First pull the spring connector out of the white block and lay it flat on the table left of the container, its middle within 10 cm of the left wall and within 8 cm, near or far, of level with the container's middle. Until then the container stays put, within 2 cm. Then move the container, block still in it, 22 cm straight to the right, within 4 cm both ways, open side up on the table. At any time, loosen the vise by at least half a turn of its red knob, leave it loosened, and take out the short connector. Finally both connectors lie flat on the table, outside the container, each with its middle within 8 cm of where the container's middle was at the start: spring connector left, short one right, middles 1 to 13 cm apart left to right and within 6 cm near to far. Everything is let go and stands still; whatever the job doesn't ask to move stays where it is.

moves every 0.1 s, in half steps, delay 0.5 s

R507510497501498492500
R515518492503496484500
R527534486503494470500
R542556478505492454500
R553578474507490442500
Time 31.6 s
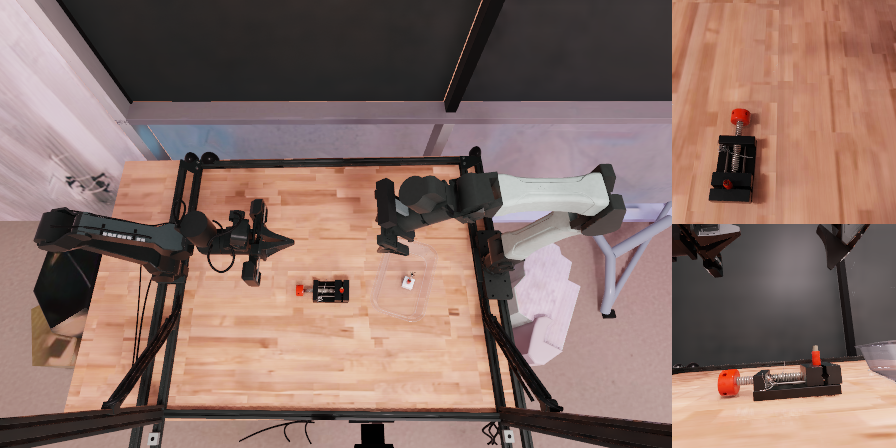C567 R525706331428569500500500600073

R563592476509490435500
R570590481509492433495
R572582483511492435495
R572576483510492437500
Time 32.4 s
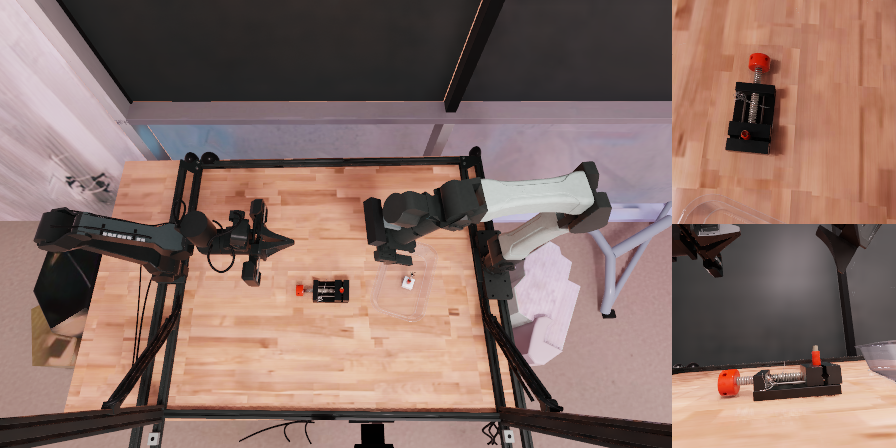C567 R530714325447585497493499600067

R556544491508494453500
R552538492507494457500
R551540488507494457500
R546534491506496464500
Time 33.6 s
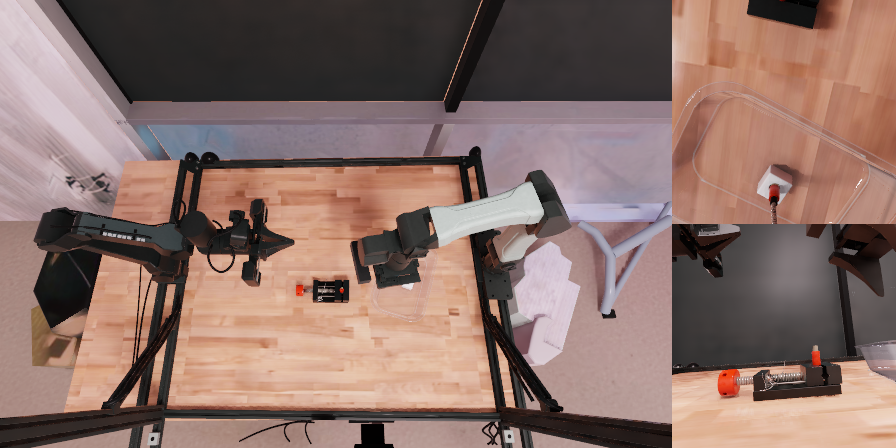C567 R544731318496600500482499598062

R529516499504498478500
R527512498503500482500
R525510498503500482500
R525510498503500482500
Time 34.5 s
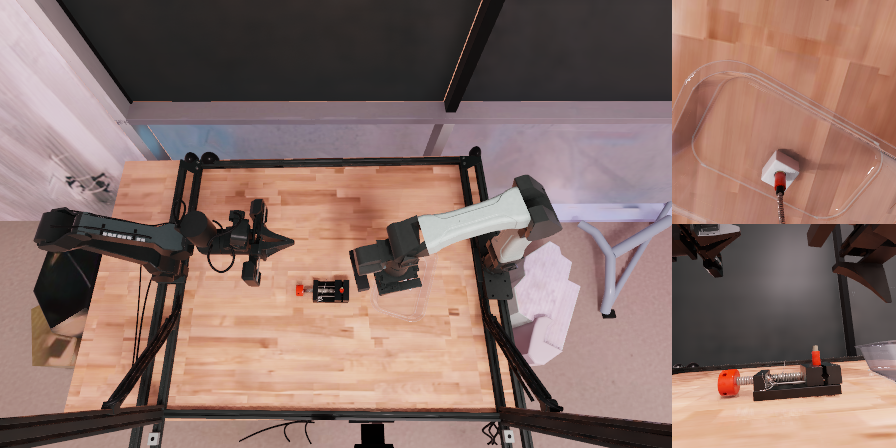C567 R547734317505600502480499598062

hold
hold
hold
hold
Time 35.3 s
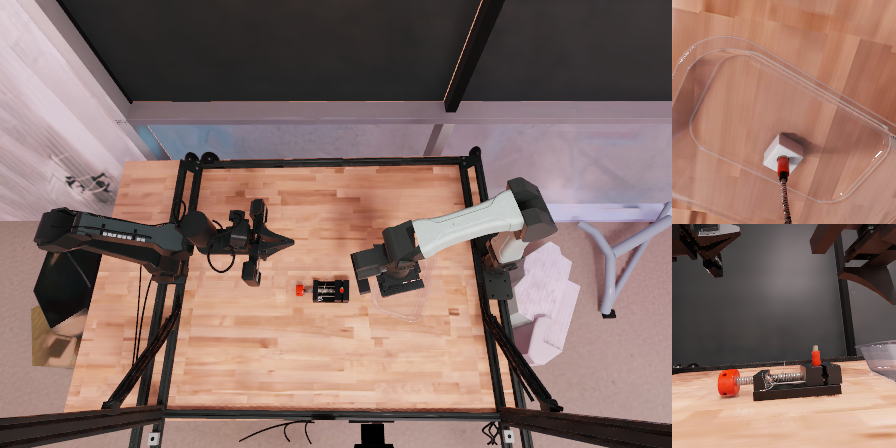C567 R549735317512599504479499598062

R502560498502500486500
R502558498502500488489
R502554500502500490489
R504558501502500488500
R502548500501500492506
R502542500500500498487
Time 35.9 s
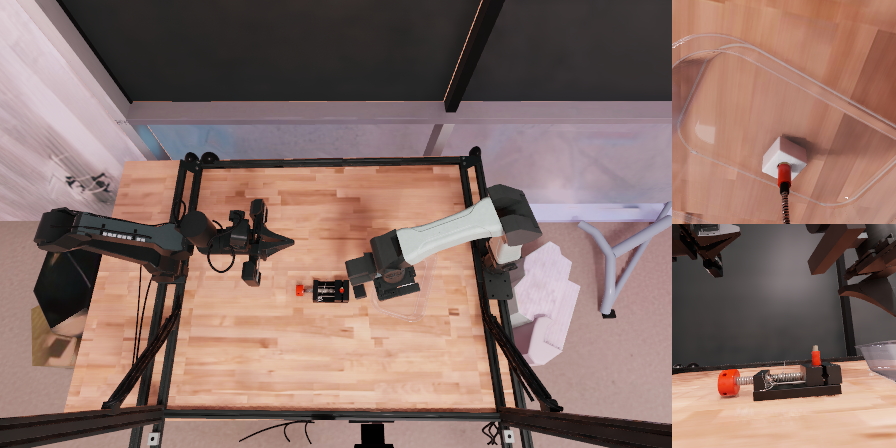C567 R550743317523597506479499598062

R502536500500500500488
R504538501
R504538501500500498505
R502530500
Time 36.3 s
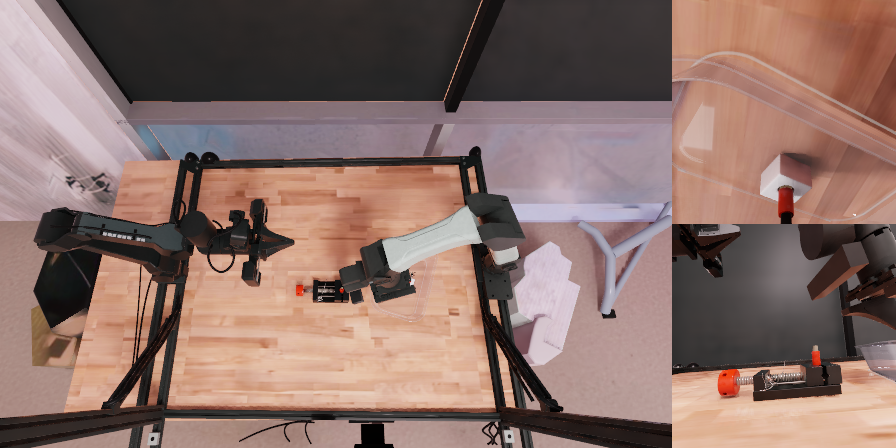C567 R551750317531595508479499598052

R502528500500500502490
R502528500499500504490
R504528501
R504526501
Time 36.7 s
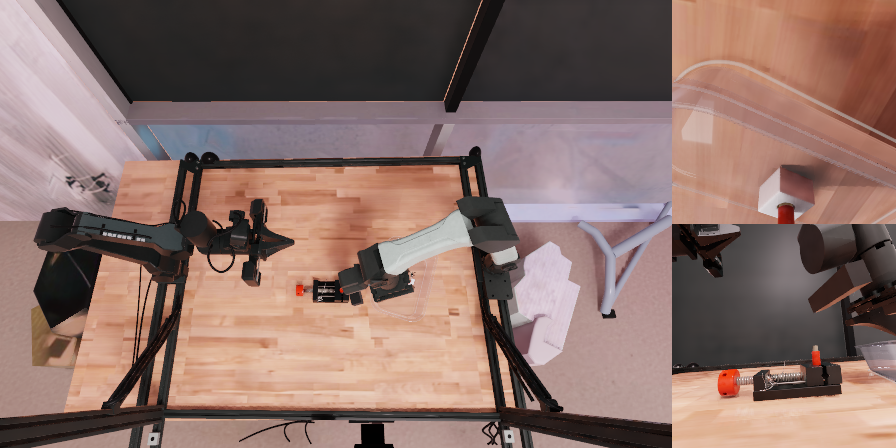C567 R552754317533594508479499598040

R502524500
R500522500
R500518500
R500516500
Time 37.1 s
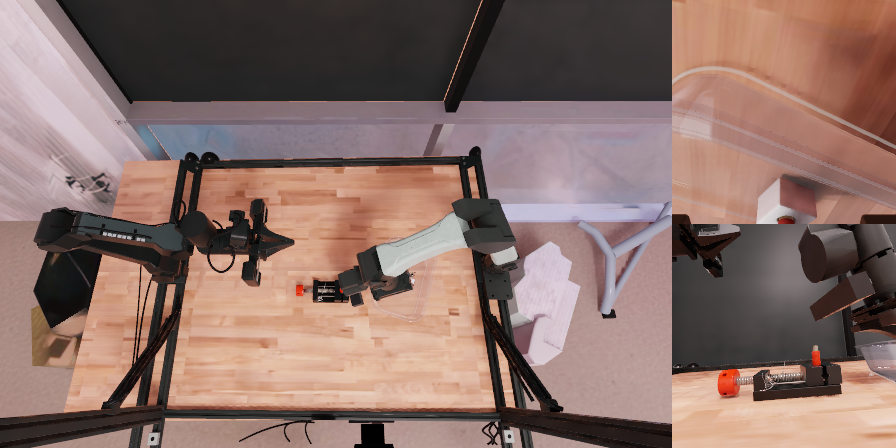C567 R552756317534594508479499598031

R502516500
R502516502
R500512500
R498508500
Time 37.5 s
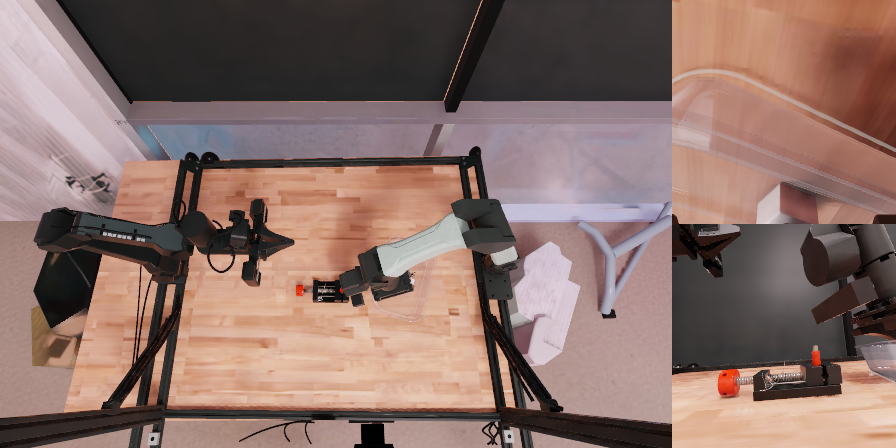C567 R553757317533594508479499598029

R498504500
hold
hold
hold
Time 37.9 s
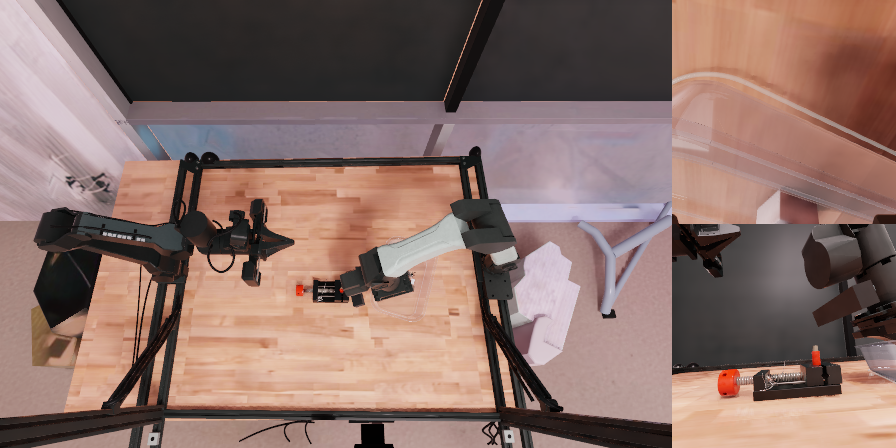C567 R553758317533594508479499598029

hold
R502500500500500498471
R502500500500500498471
R502500500500500498485
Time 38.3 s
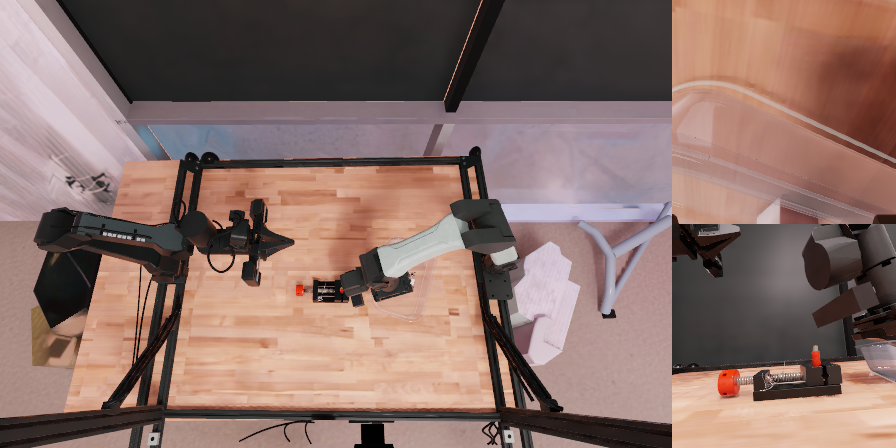C567 R552759317532594508479499598029

R502500502500500498492
R502500502500500498492
R502500502500500498492
R502490500
R502478500
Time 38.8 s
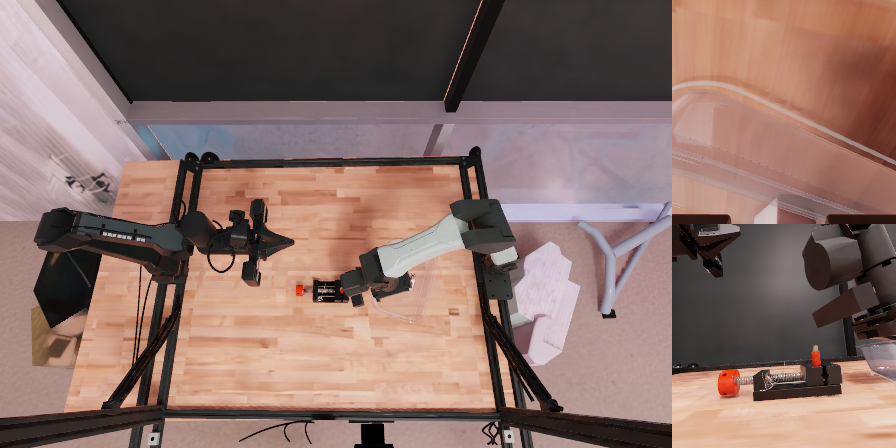C567 R552759317532594508479499598009

R500456502499500508492
R498434500495500517492
R496422499494500527492
R496414499493500533492
R502436502494500523492
R506460503498500512492
R510478504
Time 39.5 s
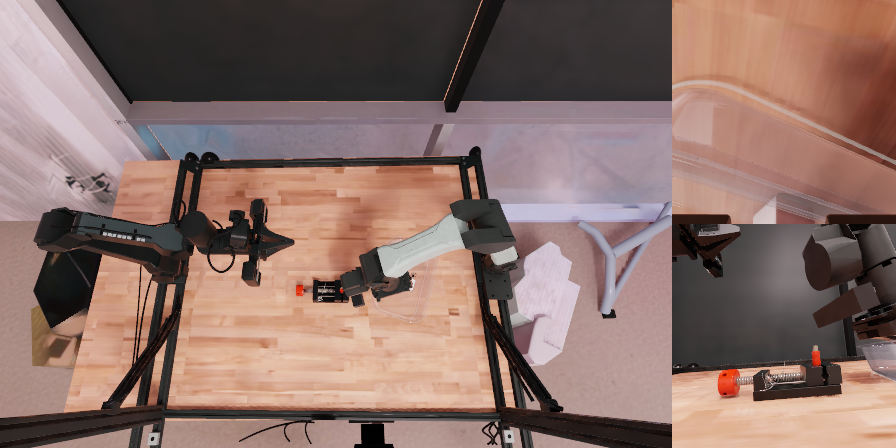C567 R553759317532594508479499598009

R510482504
R510482504
R510482504
R508482503
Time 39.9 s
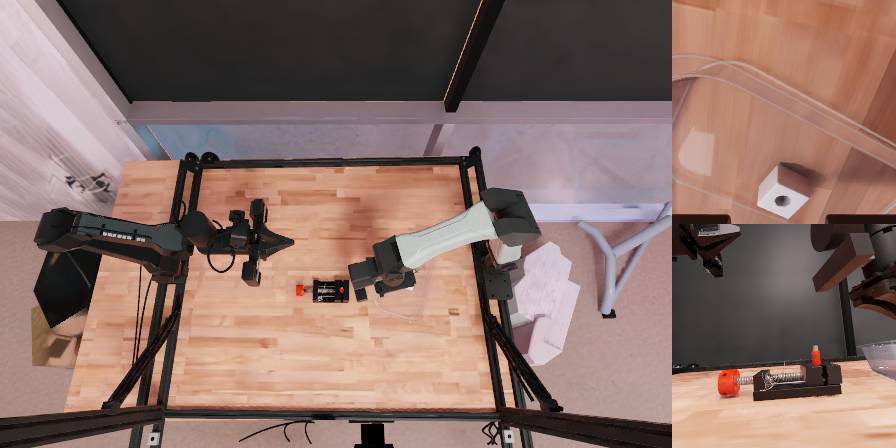C567 R551750317519598505479499598009

R504482503
R502488500
R500496500
hold
hold
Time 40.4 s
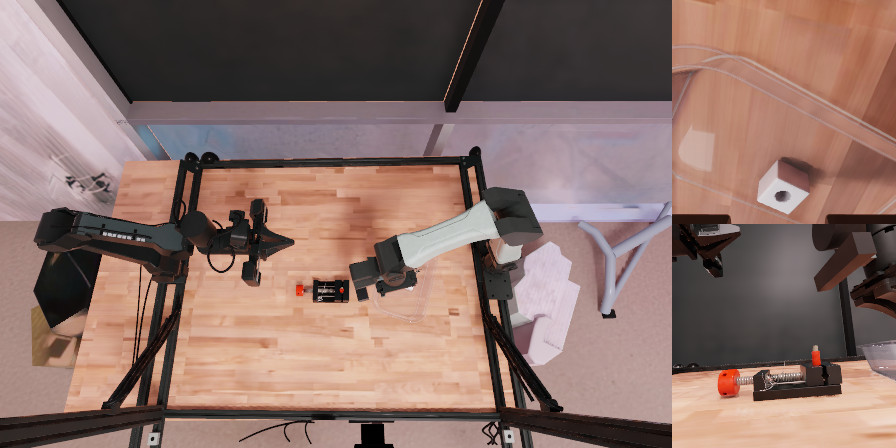C567 R552749317519598505479499598009

hold
R496494487501510508492
R494488475503520517492
R487478457503530529492
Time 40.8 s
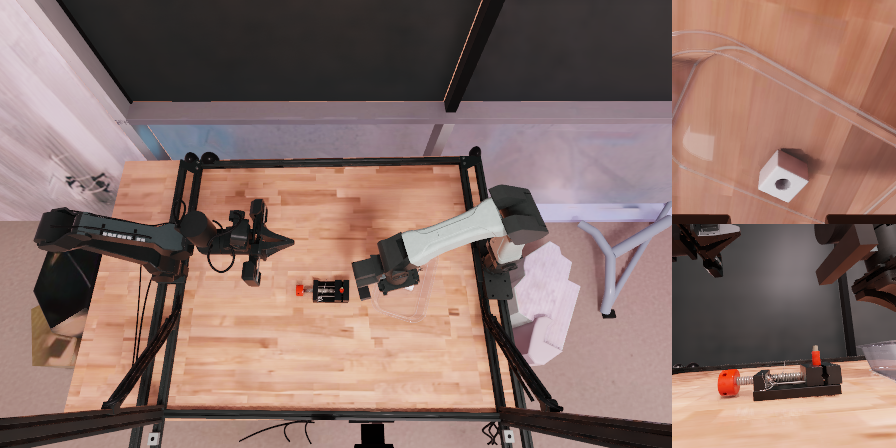C567 R552747317518598505479499598009

R479472444504534541492
R469478438505536547492
R462488437506538552492
R458498436506540552492
R453502438506542554492
R452504435505542556492
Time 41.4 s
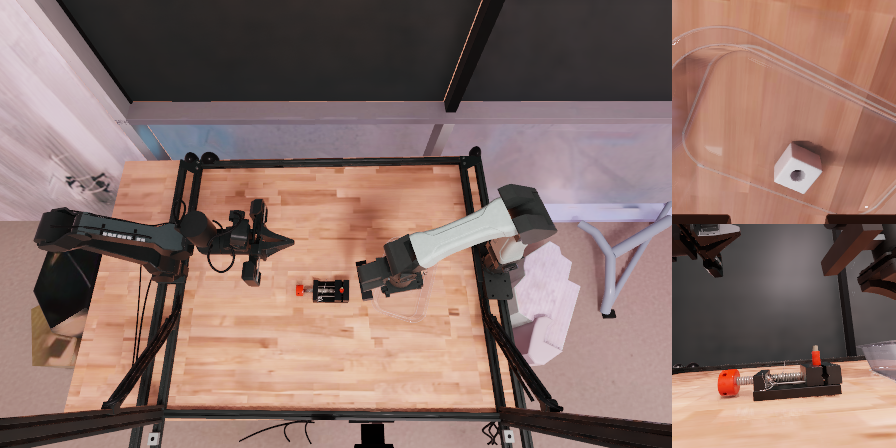C567 R554744313513599505487497599009

R448502433503542557492
R446500433503542559492
R446500433500542561492
R447504439500540561492
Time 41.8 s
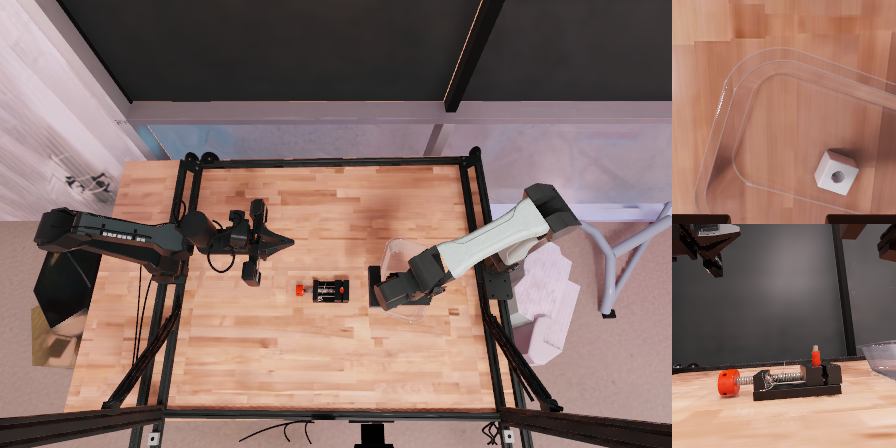C567 R553741303493599507502493600009

R450506445500538561492
R450516456502532561492
R453528462506524562492
R458548473511516560492
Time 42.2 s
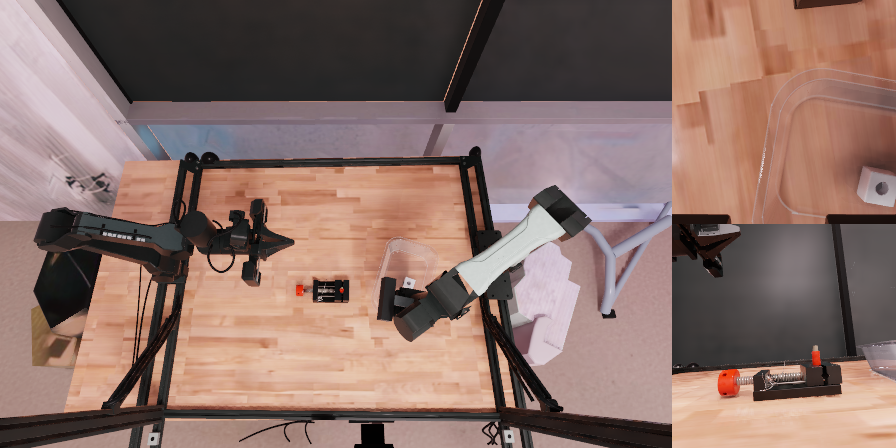C567 R551742292472595513518492598009

R460562481514512561492
R464568486513508555492
R466560486508506550492
R464546482503506545492
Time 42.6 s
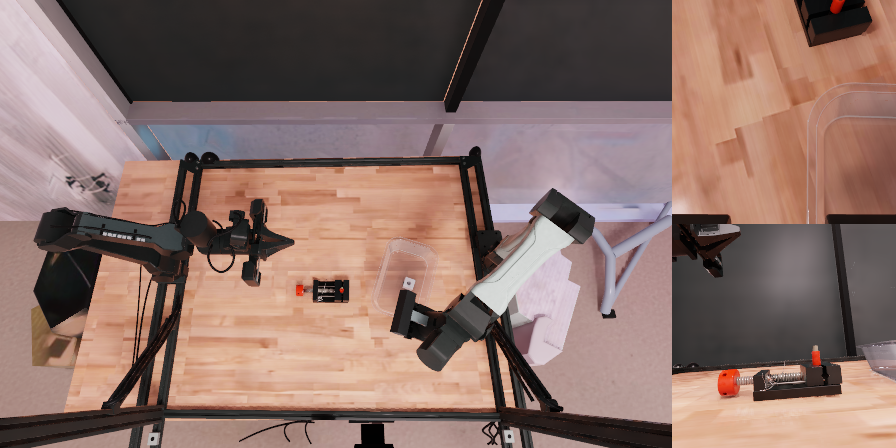C567 R548743284451585520531496595009

R467528480498506536492
R471524479496504526492
R479524482493502517492
R484528487496502512492
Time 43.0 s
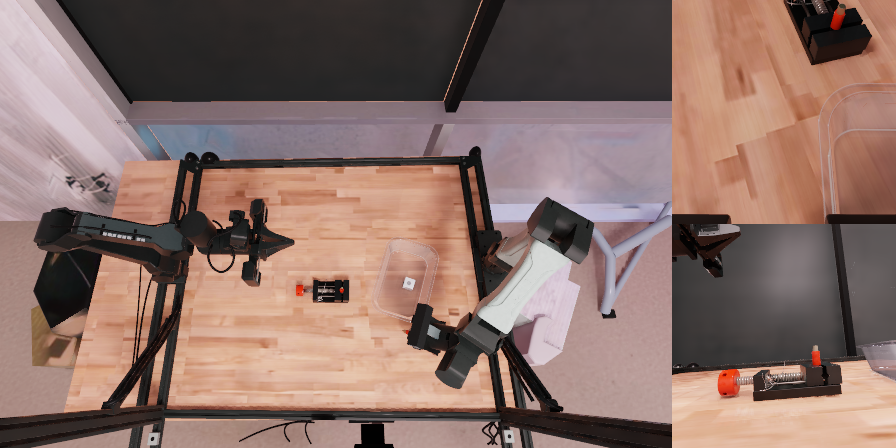C567 R548755283432567529533494594009

R489532490499500508492
R491532491499500508492
R493528491499500506492
R493528493
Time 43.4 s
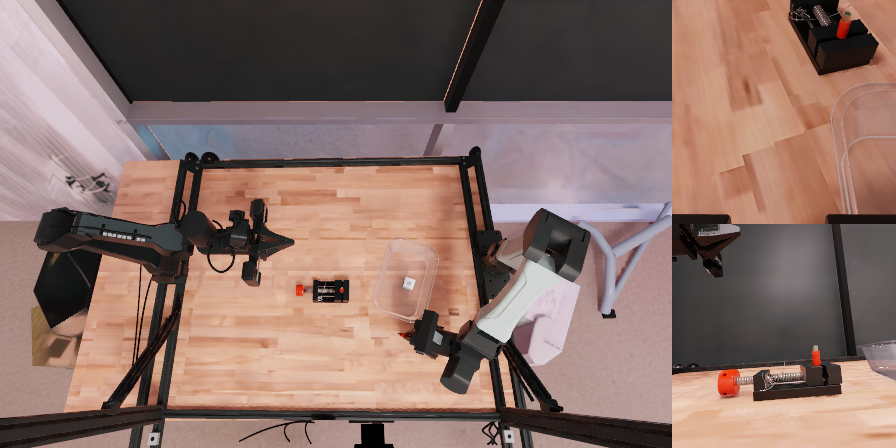C567 R545758281425559529535499594009

R493528493
R495526495
R494522497
R494516497
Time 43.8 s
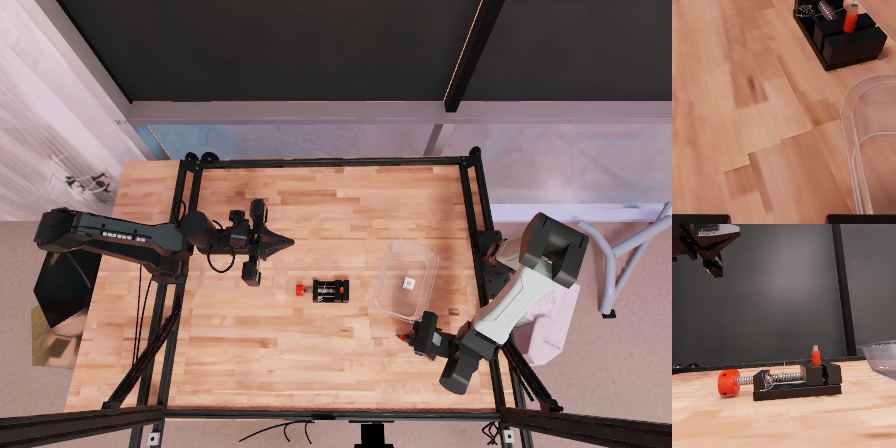C567 R545761281424558528534500594009

R492514497
R494514497
R494514497
R496512499
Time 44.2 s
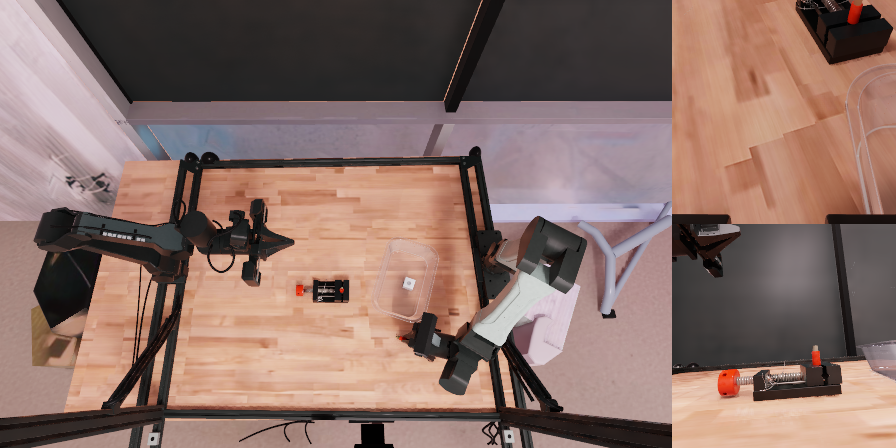C567 R545763280424558528534500594008

R496506499
hold
hold
hold
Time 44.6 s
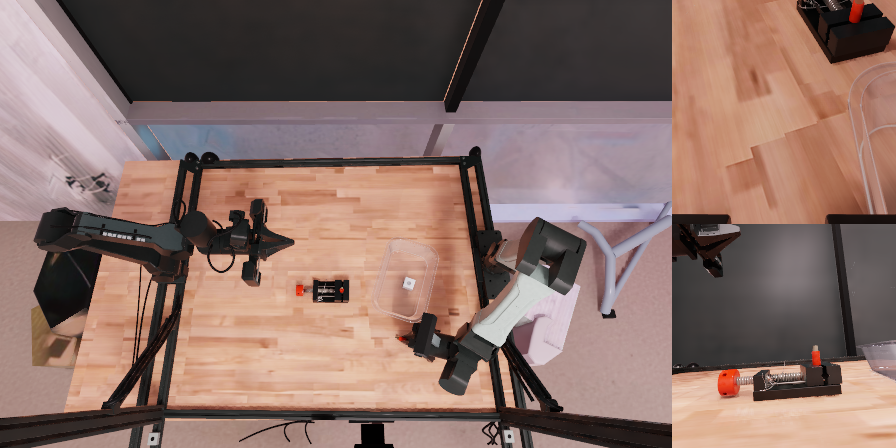C567 R545764280423558528534500594008

hold
R502502500500500498516
R502502500500500498516
R502500500500500498516
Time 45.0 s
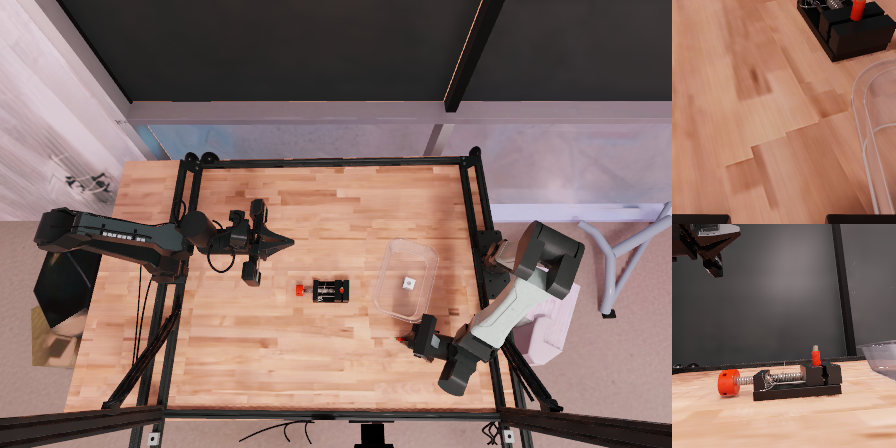C567 R544765280423557528535501594008

hold
hold
hold
hold
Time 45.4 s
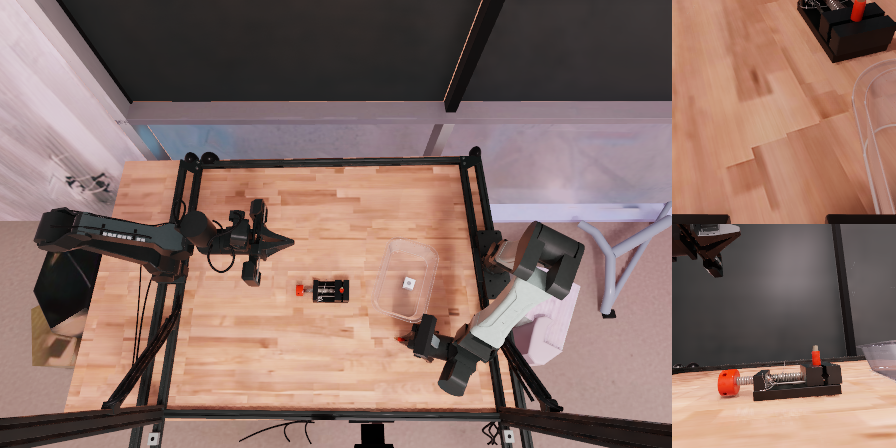C567 R544765280422557528535501594018

hold
R507494495498498486500
R511486492494496473500
R512466488491496458500
R510446485486496447500
R509428493487498443500
R512422500489496442500
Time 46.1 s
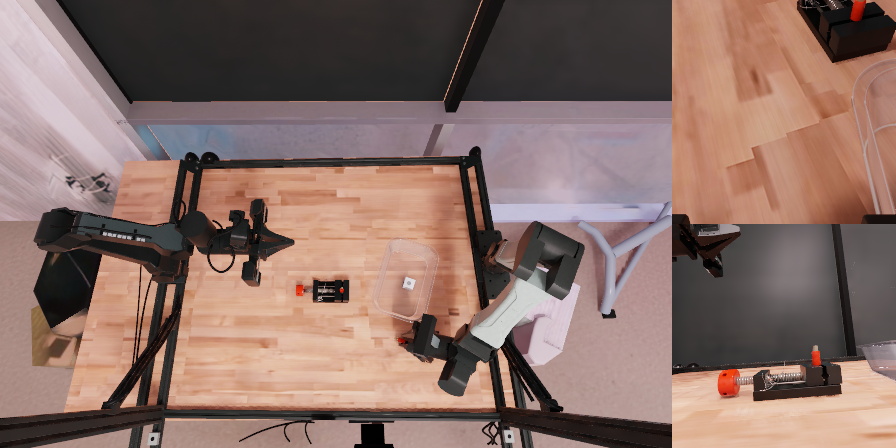C567 R544765280423557528535501594025

R518430515494494438500
R524436528496492437500
R522444542496492437513
R519450548496490437513
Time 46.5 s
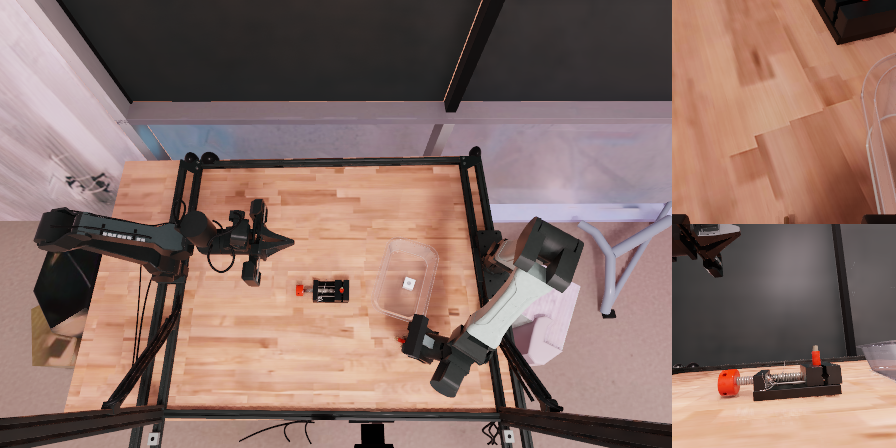C567 R545762278434570527535498594025

R517464547497490445517
R518478541497490453507
R521488534498492459506
R516490525499492467500
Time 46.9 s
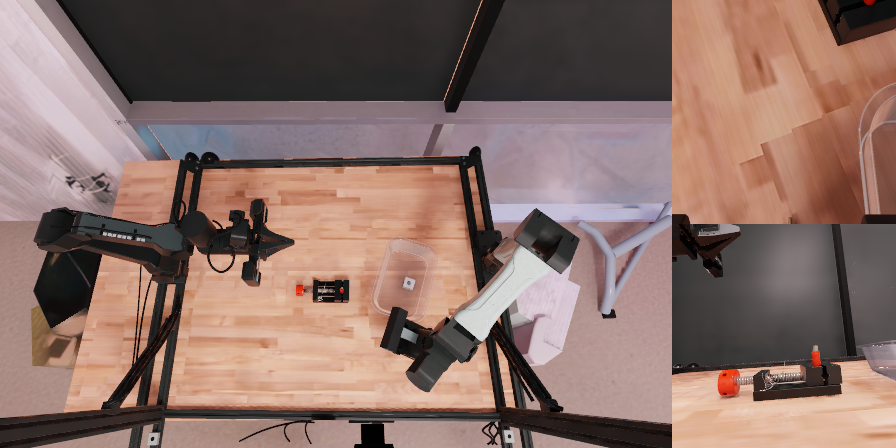C567 R543751278454586524536494593027

R509486520498494475500
R503486517497496481500
R499486518498498486500
R495488517498500488500
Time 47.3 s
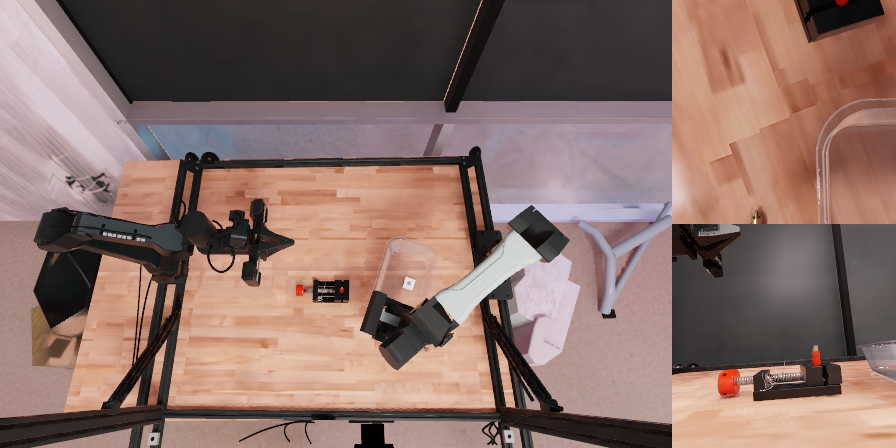C567 R542746286476595522534487593048

R494488515498500488500
R496490510497500491500
R497492506497498493500
R500492502497496495500
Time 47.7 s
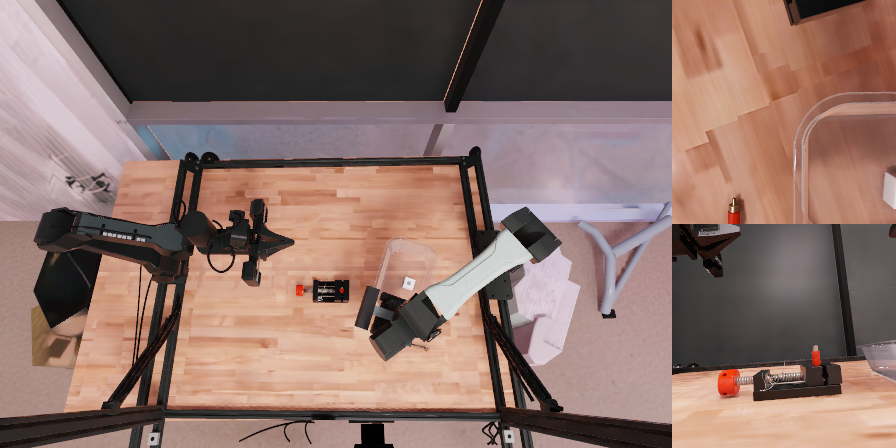C567 R543745289485596522533484593047

R498492502
R496494501
R496494501
R496494501
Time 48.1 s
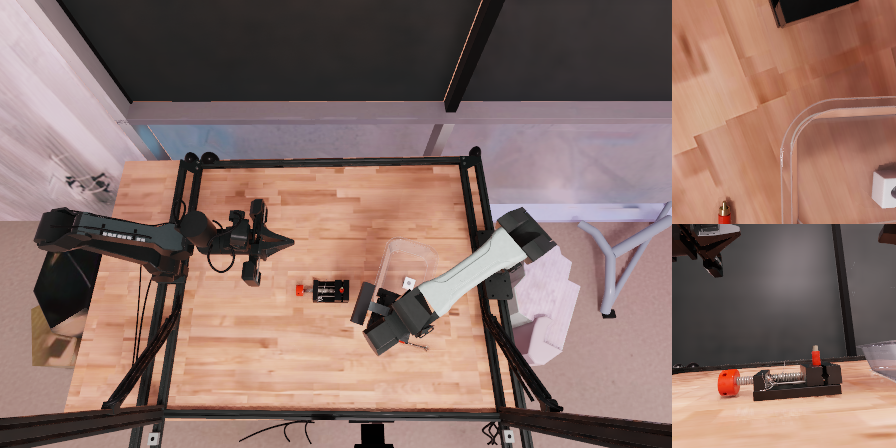C567 R542744290488597523534482592047

R496496501
hold
hold
hold
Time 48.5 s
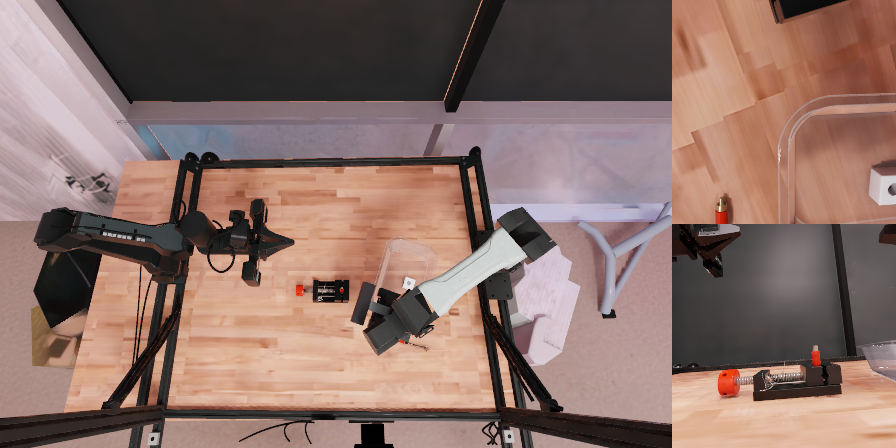C567 R543744290489597523533482593047

hold
hold
hold
R500512502
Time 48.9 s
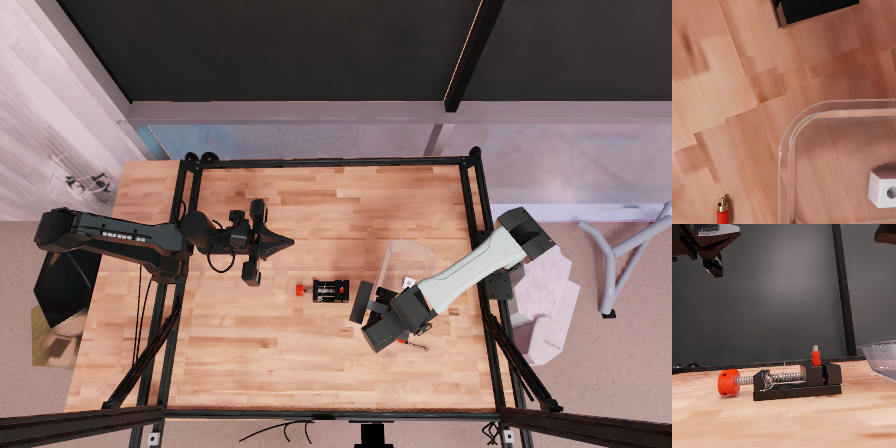C567 R542743291489597522532483593047

R497526506
R496544510
R494558511500498500500
R494556509
R491550503
R490542500497498506500
R490538500497498506500
R492536501
R494536501
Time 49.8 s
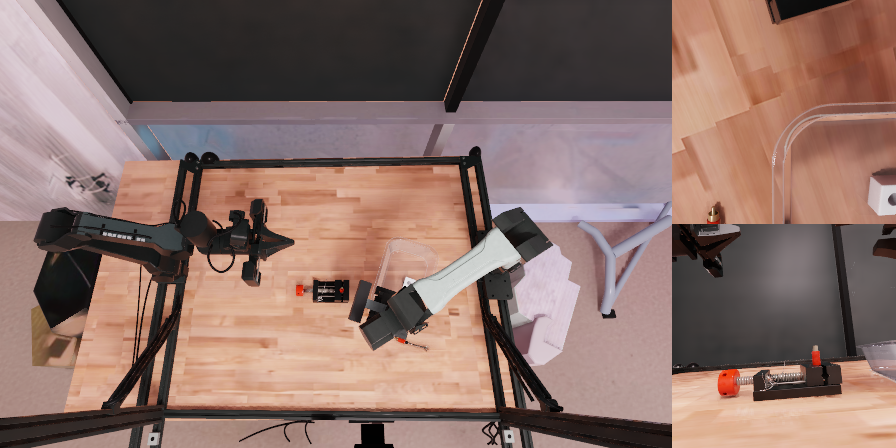C567 R542747292492597523532481593047

R496530501
R496528501499500504495
R495530503499500504495
R495528503
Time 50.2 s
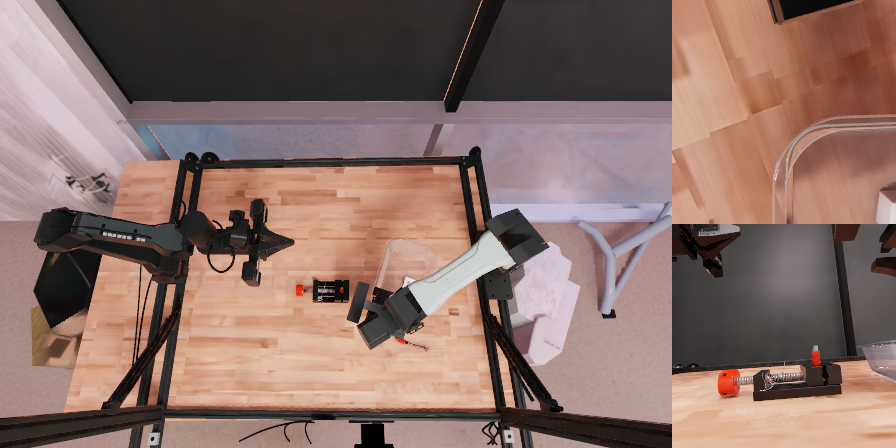C567 R541752293492597522531481593047

R499526504
R500520502
R500516502
R500514502
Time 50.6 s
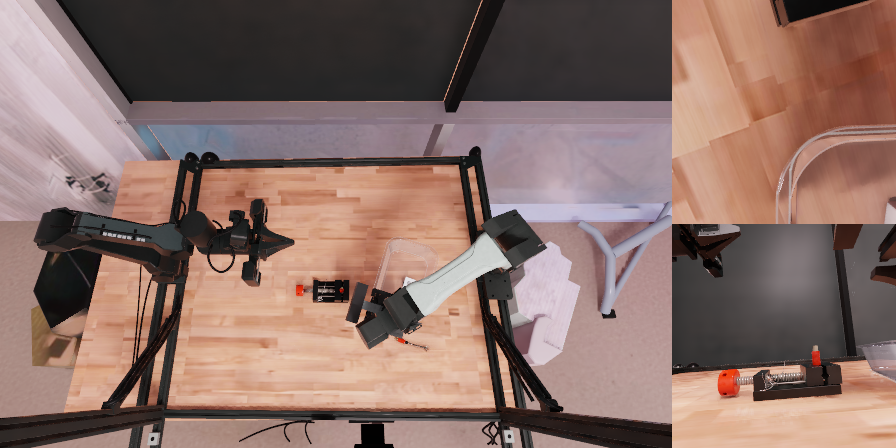C567 R541755293491597522531482593039

R500514502
R500512502
R498506500
R498504500
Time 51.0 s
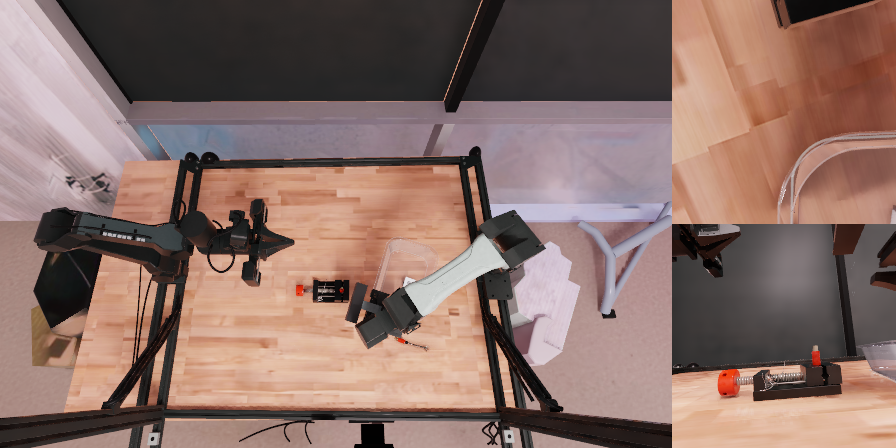C567 R541756293491597522531482593041

hold
hold
hold
hold
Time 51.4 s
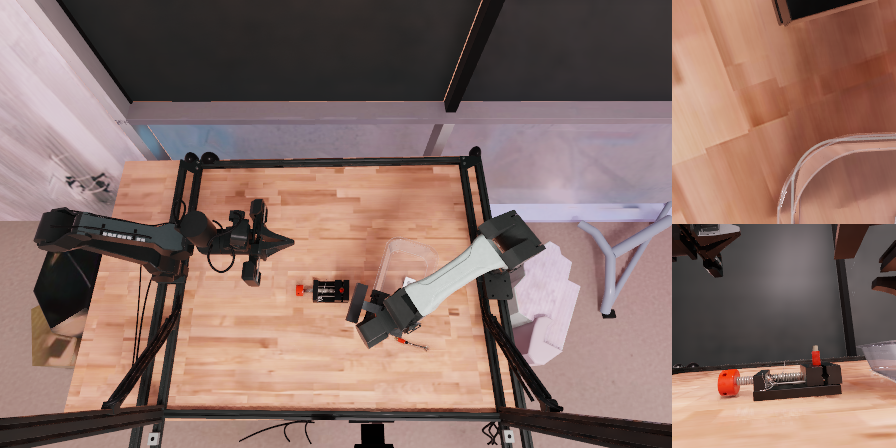C567 R541758293490597522531482593041

R502498502502500498460
R502498502502500498460
R502498502500500498473
R502498502500500498491
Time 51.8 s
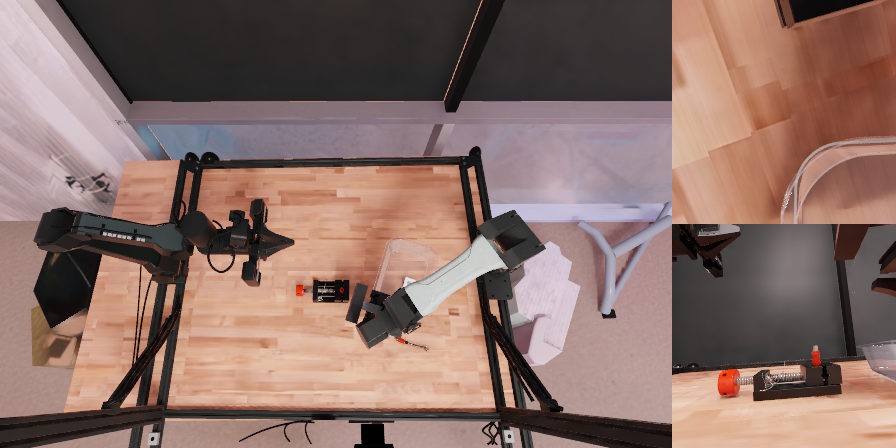C567 R540758293490597521531483593041

R500498500500500500491
R500498500500500498491
R501492516500498498491
R501484533500496498491
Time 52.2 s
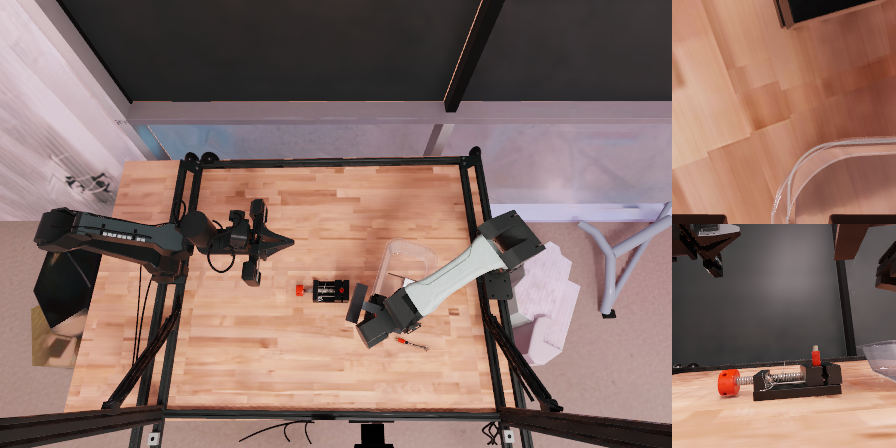C567 R540758293489597522531483593010

R501484559
R501484579500496500491
R502484587
R496484585495494505492
R490484577494494509492
